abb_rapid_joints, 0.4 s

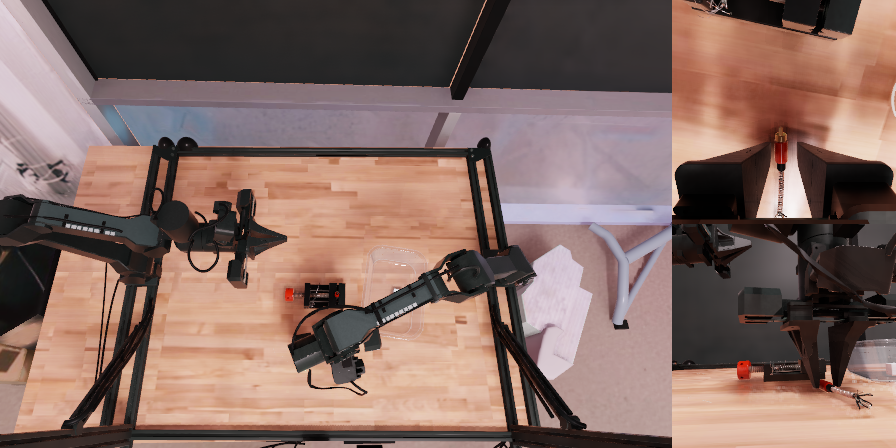R joints 23 137 110 -64 3 -77, 424 169 16, 1 -5 -100, -98 -18 0, 21. Camera 472 308 1046, -4 -40 -92, -100 1 5
MoveAbsJ [23.1,136.8,110.2,-63.7,2.9,-77.3], vmax, fine, tool0;
g_MoveTo 20.6;

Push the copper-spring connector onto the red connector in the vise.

MoveAbsJ [25.6,138.6,113.6,-66.9,9.6,-74.6], vmax, fine, tool0;
g_MoveTo 21.9;
